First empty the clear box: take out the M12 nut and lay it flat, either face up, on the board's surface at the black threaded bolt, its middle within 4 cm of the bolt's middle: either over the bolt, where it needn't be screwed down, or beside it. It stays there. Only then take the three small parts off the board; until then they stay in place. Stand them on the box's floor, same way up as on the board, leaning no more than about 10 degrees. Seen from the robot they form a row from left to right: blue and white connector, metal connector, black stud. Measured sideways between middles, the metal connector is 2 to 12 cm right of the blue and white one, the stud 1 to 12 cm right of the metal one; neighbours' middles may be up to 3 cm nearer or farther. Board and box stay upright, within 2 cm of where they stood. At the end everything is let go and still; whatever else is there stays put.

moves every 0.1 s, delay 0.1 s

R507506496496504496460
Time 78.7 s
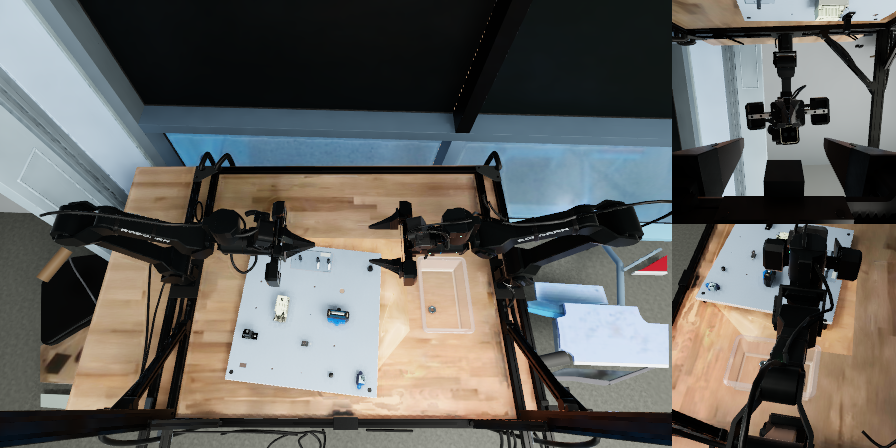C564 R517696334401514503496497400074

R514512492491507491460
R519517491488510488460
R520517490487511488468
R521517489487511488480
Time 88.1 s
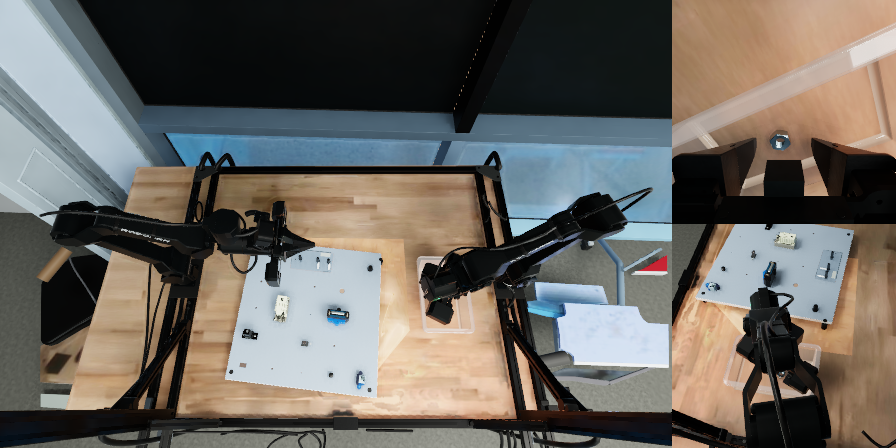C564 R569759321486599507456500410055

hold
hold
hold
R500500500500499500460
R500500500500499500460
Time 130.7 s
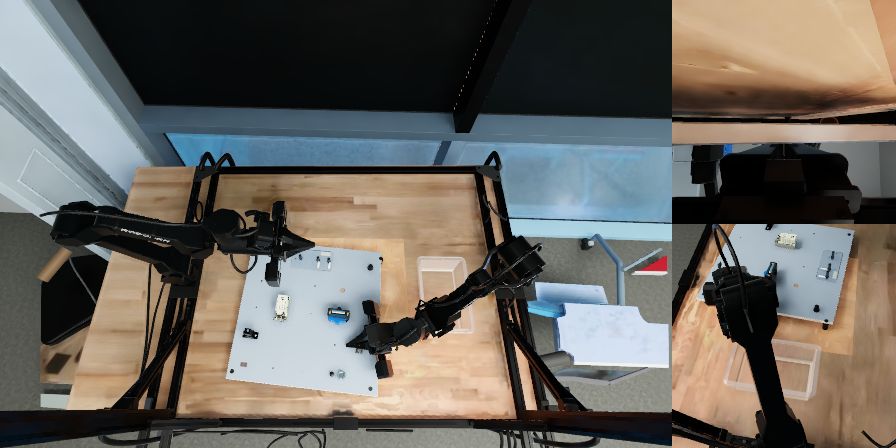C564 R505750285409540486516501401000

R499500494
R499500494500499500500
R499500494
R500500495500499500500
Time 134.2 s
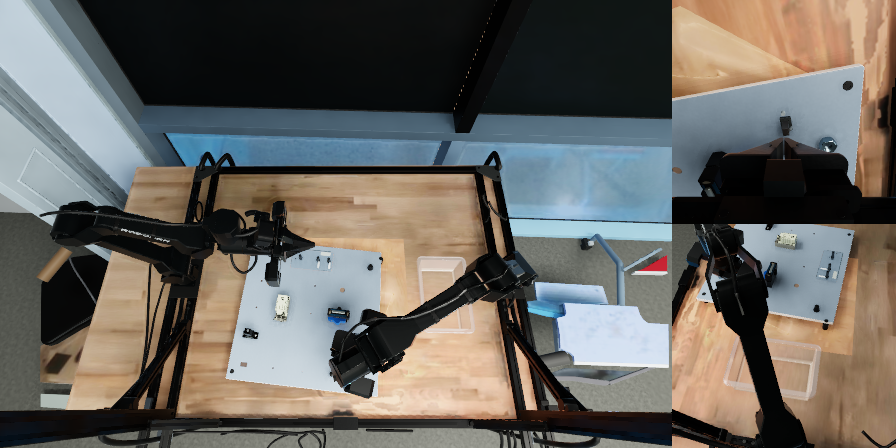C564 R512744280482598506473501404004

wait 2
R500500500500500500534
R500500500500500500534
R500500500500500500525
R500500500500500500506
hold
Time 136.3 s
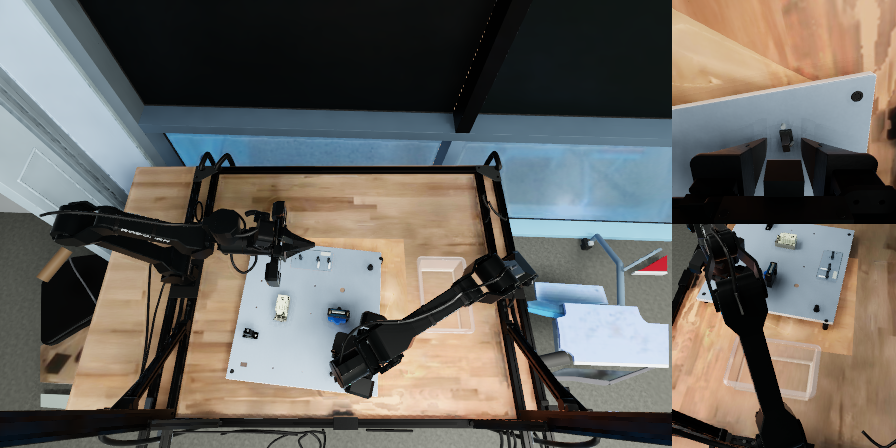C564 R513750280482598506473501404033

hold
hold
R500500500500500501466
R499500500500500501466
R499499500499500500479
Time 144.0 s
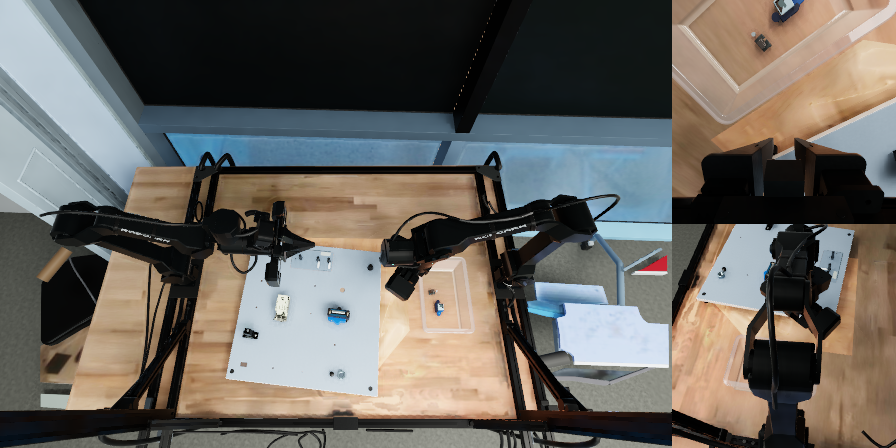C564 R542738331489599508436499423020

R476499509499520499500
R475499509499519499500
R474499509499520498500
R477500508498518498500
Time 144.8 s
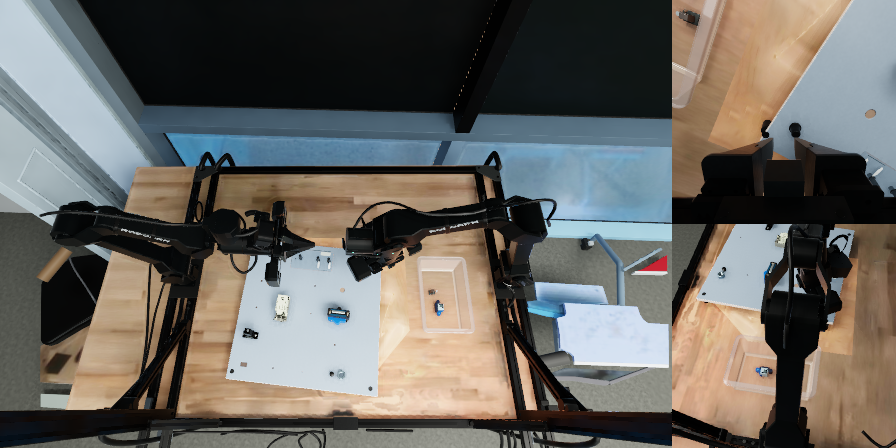C564 R526739338497600509407501464020

R493507502500504500500
R495507502
R496506502
R497506502
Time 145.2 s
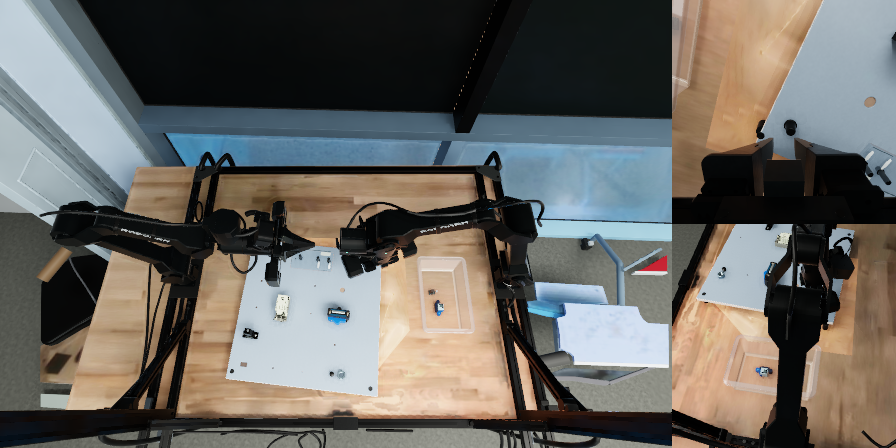C564 R525742338498600509406501465020

R497506502
R497505501
R497505501
R498503501
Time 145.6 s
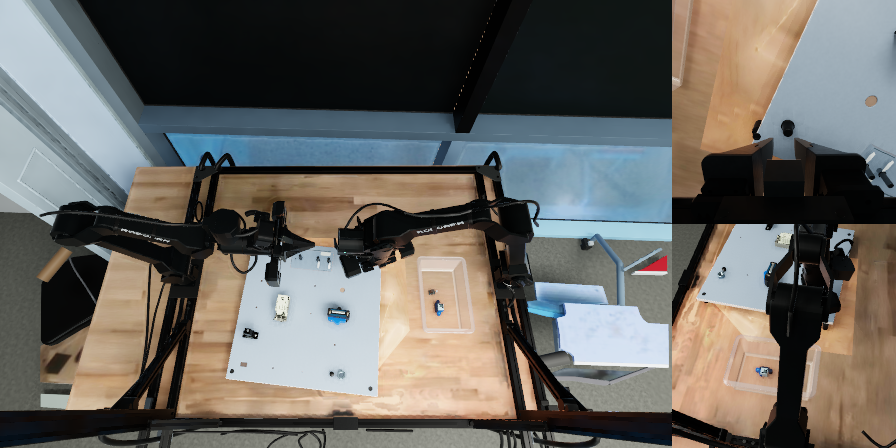C564 R524744339498600509406501465020

hold
hold
hold
R500505500500500500521
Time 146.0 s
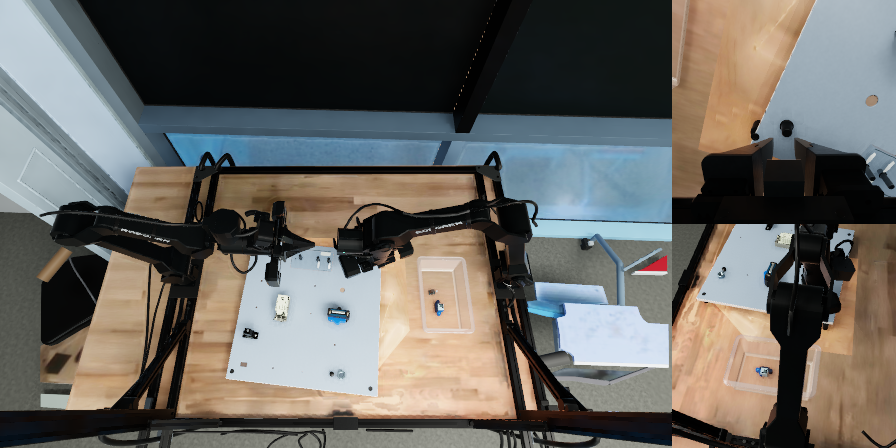C564 R524744339498600509406501465024

R500510500499500500521
R500511500500500500513
R500508500
R500505499
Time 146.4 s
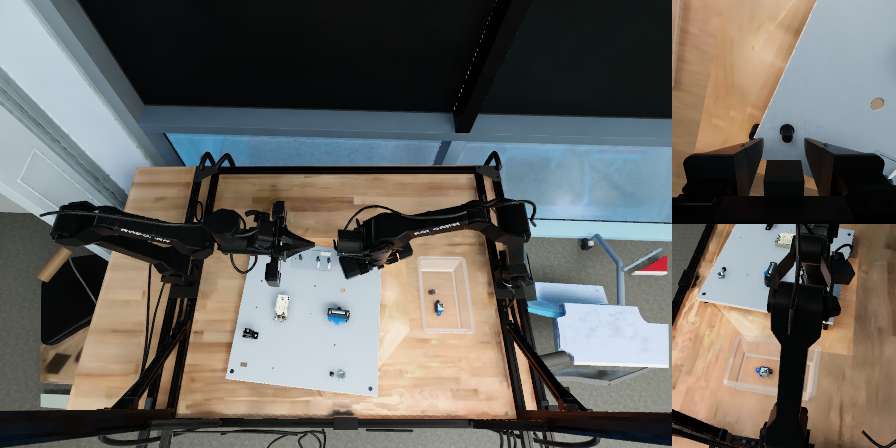C564 R524747339497600509406501465041

R500505500
R500506499
R500506500
R500506500
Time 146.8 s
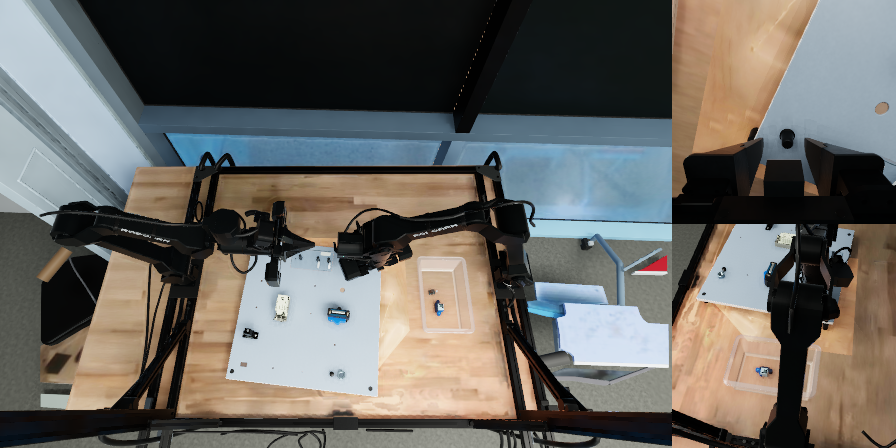C564 R524750339497600509406501465041

R500503500
hold
hold
hold
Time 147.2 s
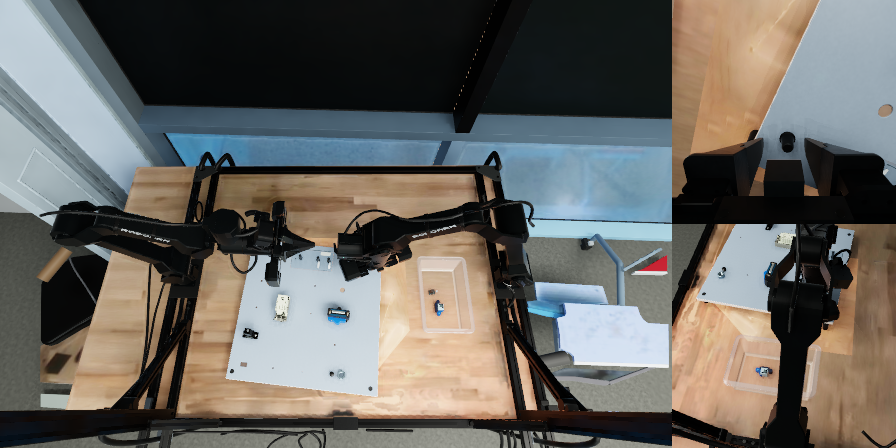C564 R524750339497600509406501465041

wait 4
R499500500500500500460
R500501500500500499460
R500500500500500500472
R500500500499500500486
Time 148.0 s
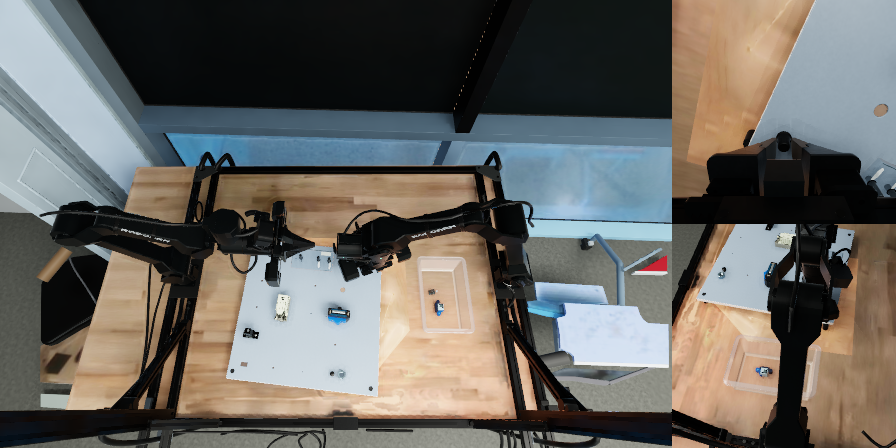C564 R523750339497600508406500465014

R501501500500500499486
R500500500500500500486
hold
hold
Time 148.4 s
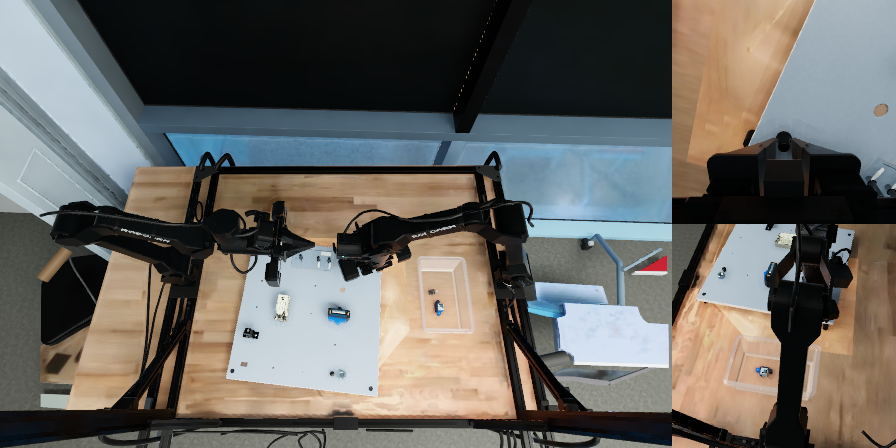C564 R523750339497600508406500465014

hold
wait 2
R500494500
R501488500
R504478500
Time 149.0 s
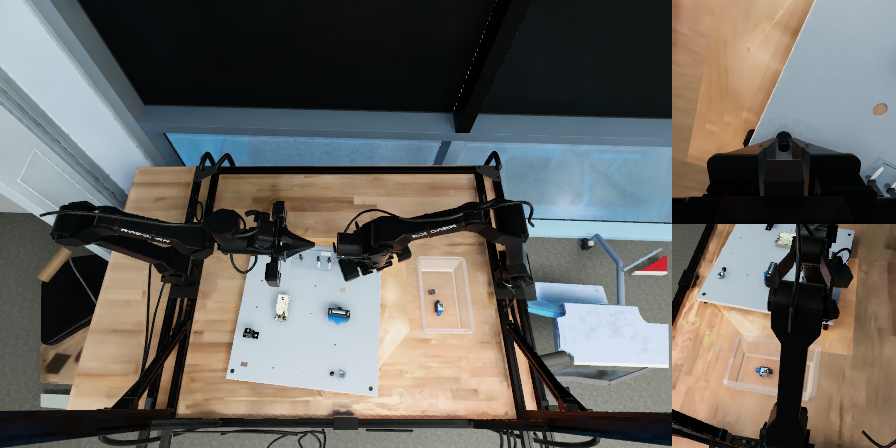C564 R523748339497600508406500465014

R507470499
R512475498500496500490
R514483498500491500490
R515492497500486499490
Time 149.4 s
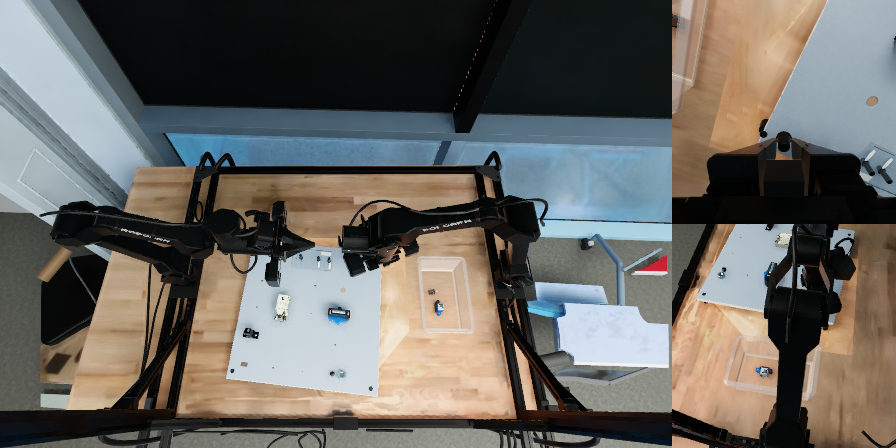C564 R529739338498600508409501458014

R513495497500482500490
R518497497500481500490
R522498496500480500490
R524499496500481499490
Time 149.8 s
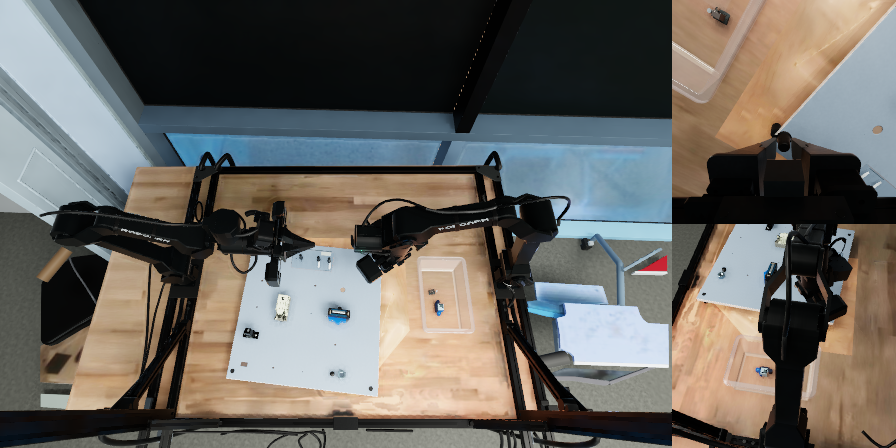C564 R536738337497600507421502439014

R524500495500481499490
R525499495500480500490
R525499496500481500490
R524498496500481500490
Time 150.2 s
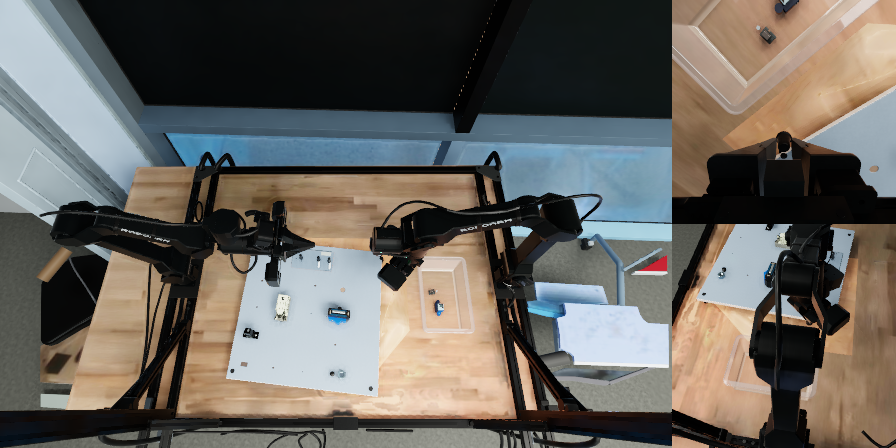C564 R547737335495600505443502418014

R524498496500481500490
R525499496500480499490
R525500495500480499490
R523499495499481500490
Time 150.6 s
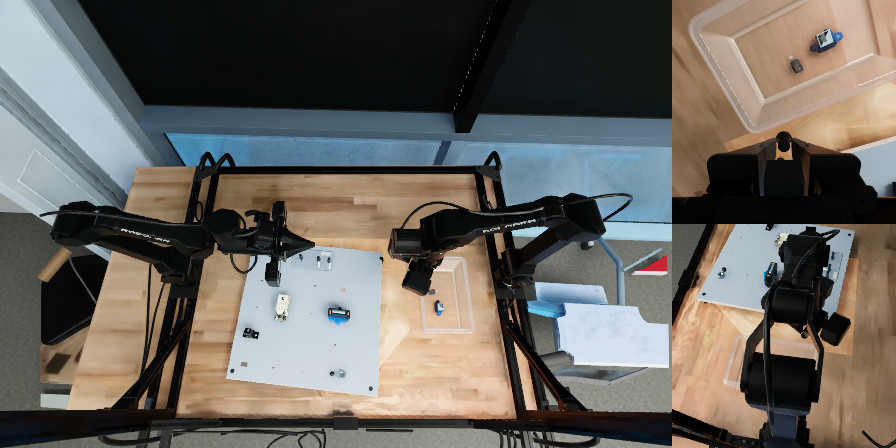C564 R556737333495600504464502407014

R522500495499481500490
R518502497500480500490
R515504497500480500490
R514512497500487500490
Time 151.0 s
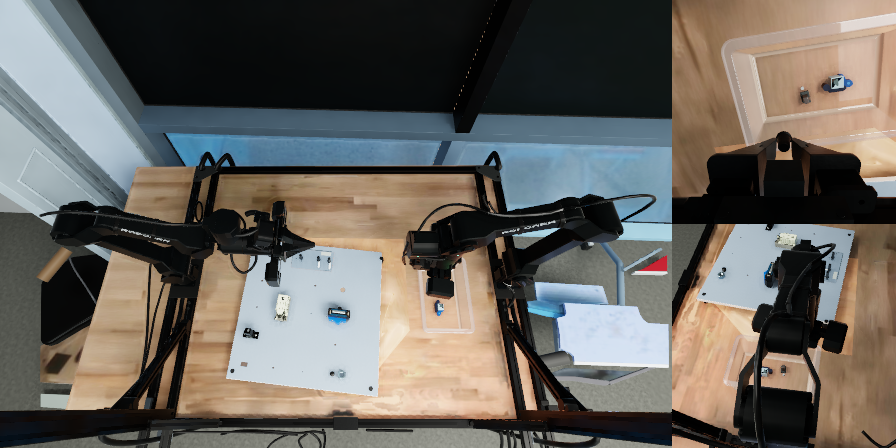C564 R564738331495600502493501400014

R516520497500493500490
R510526498
R504526499
R500520499
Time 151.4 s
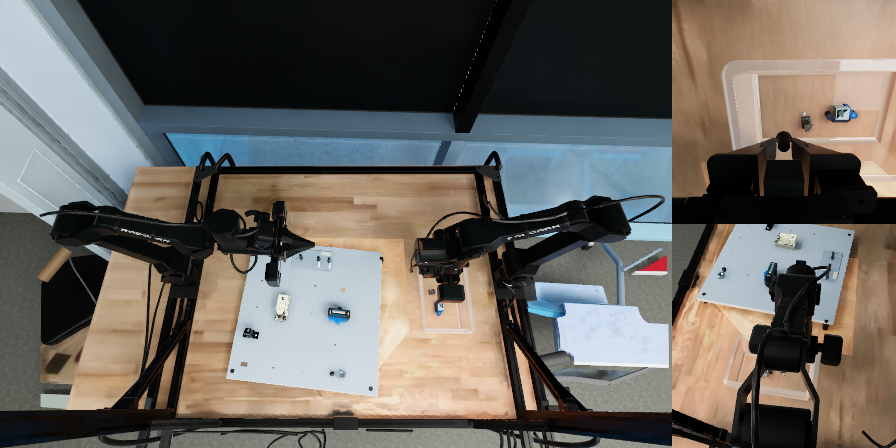C564 R568747330495600501497501400014

R500517499
R498514500
R499513500
R499511499
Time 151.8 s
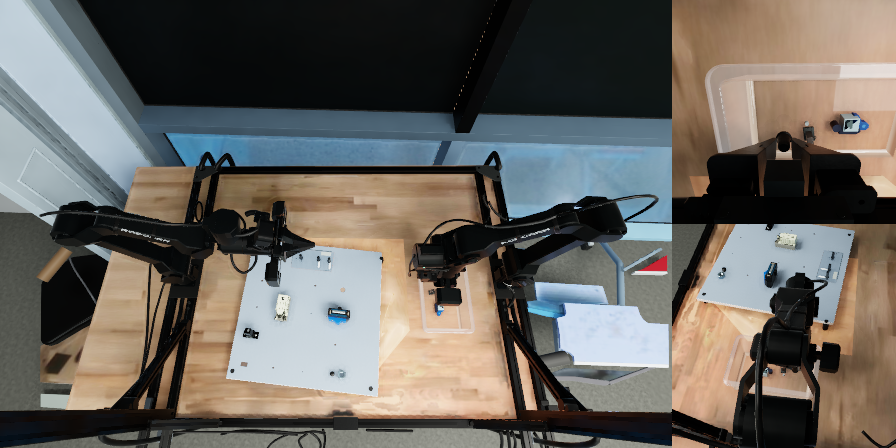C564 R568752330495600501496501400014

R499508499
R499504499
R500504500
R499505500
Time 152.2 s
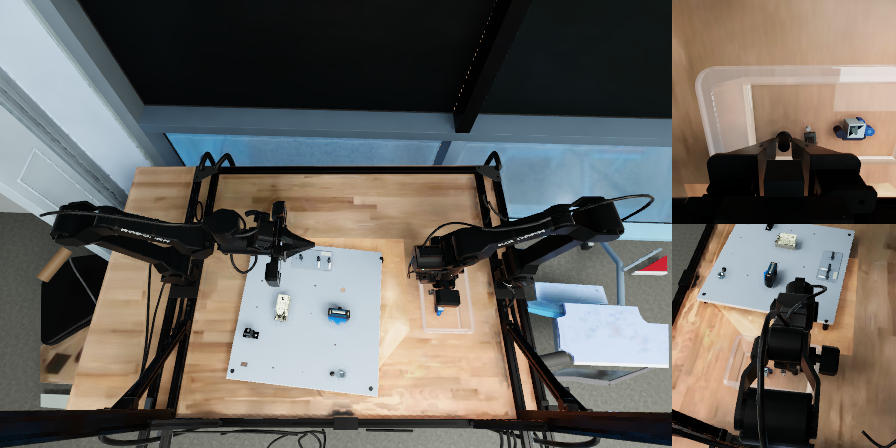C564 R568755330495600501497501400014

R499506500
R499506499
R499505499
R499502500
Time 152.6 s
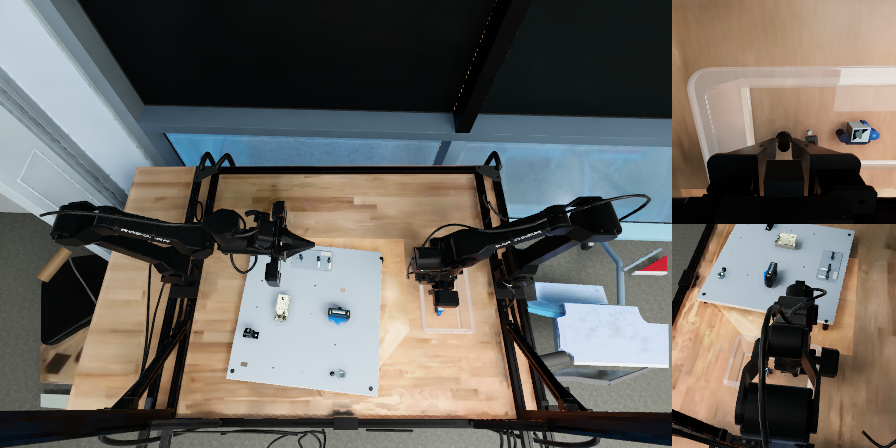C564 R568757330495600501497501400014

hold
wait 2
R499500499500500500514
R499500500500500500508
R499499500500500500506
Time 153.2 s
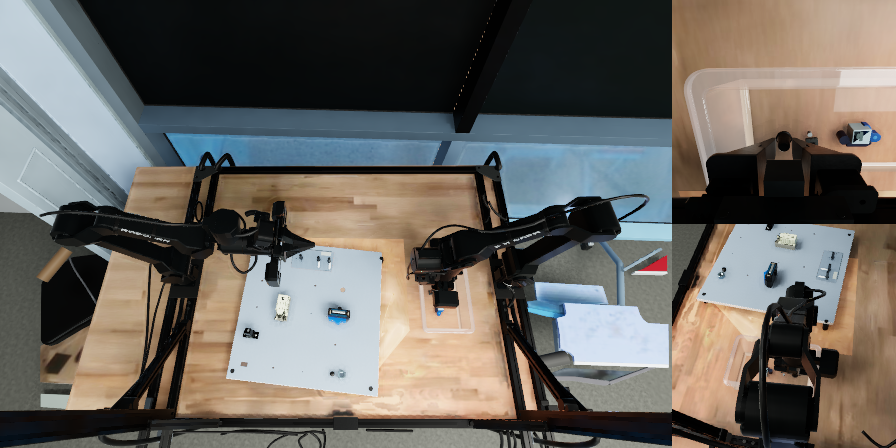C564 R568758330495600501497501400023

hold
hold
hold
hold
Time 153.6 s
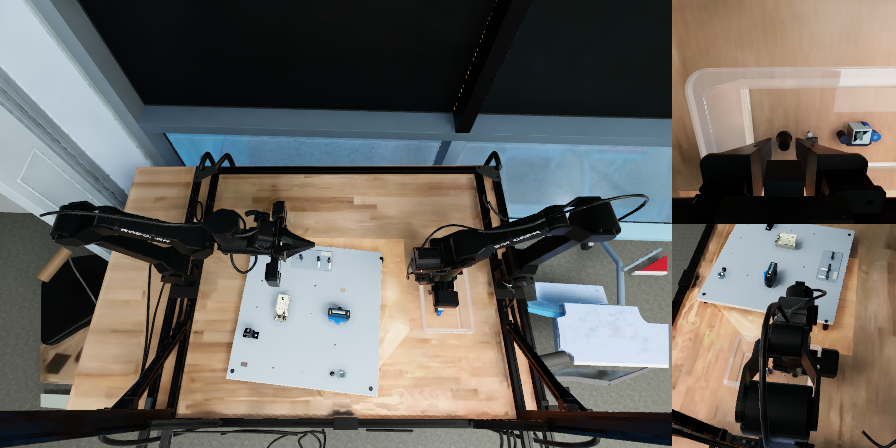C564 R568757330495600501497501400022

R499486500
R500471499
R501461500
R501460500
R500460500
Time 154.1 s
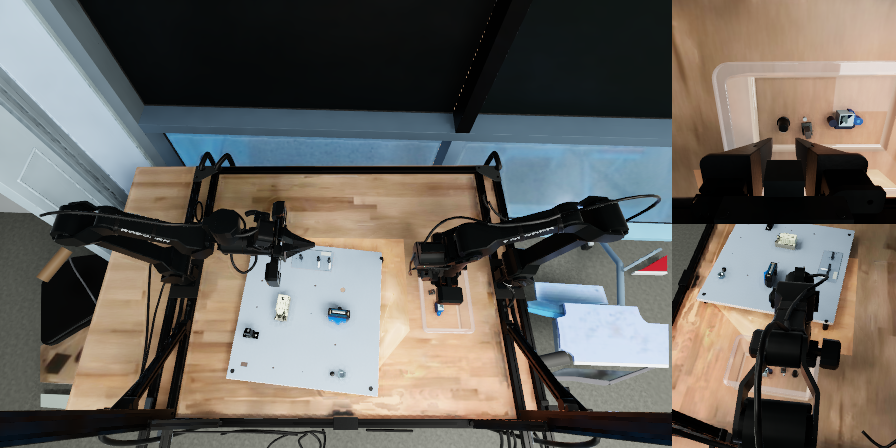C564 R568742330495600501497501400022

R502462500
R501478500
R500493500
hold
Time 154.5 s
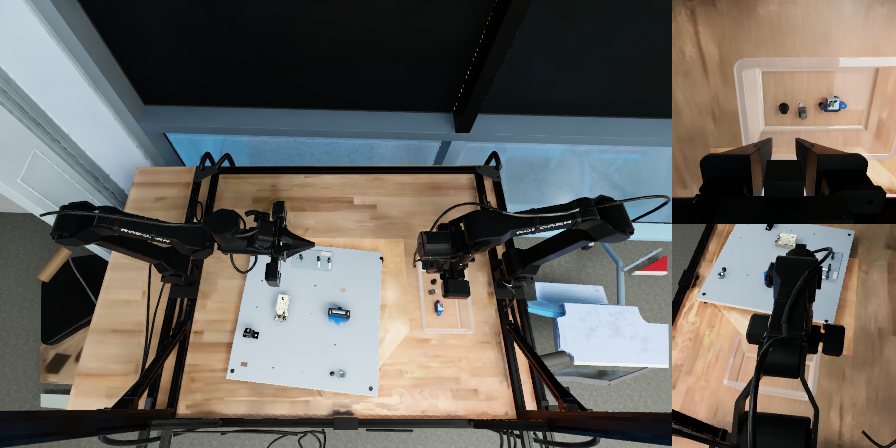C564 R568734330495600501497501400022

hold
hold
hold
hold
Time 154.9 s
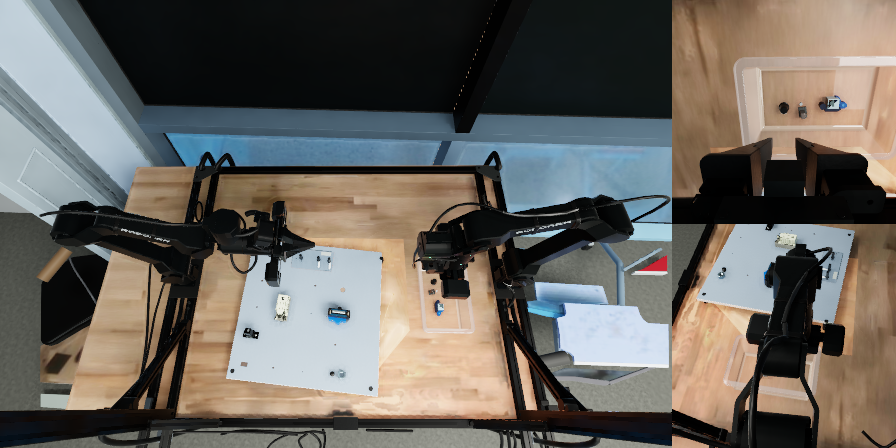C564 R568734330495600501497501400022

hold
hold
hold
hold
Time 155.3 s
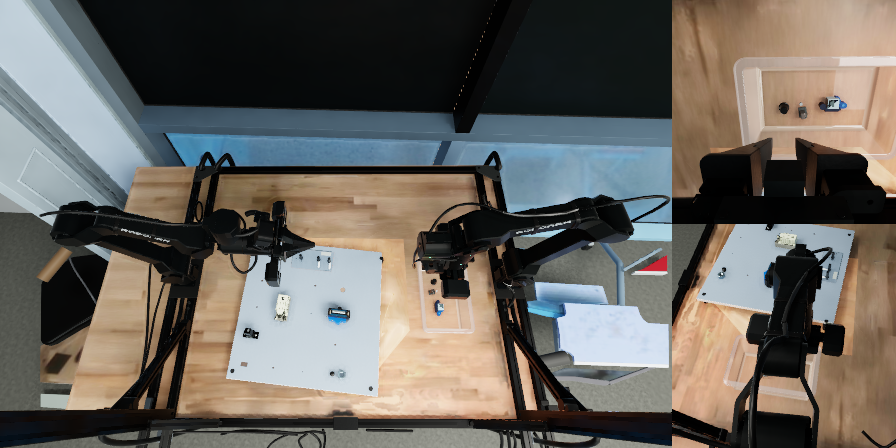C564 R568734330495600501497501400022

hold
hold
hold
hold
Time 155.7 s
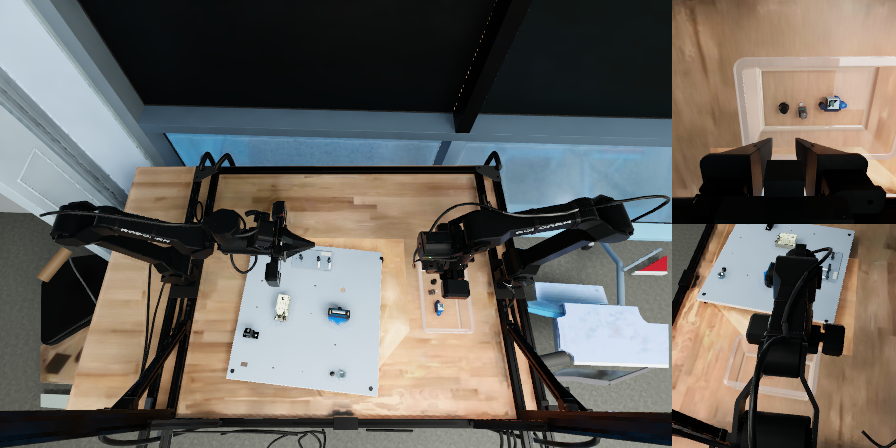C564 R568734330495600501497501400022

done
